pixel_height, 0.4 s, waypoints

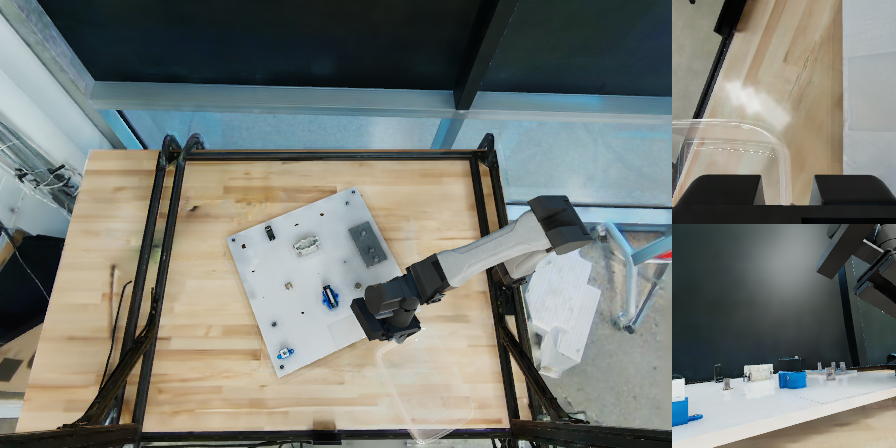R 164 994 139, -22 84 -49, -40 38 83, 6. Camera 1059, 1 92 40, 100 -1 0

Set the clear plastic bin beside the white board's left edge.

R397337046505504502494
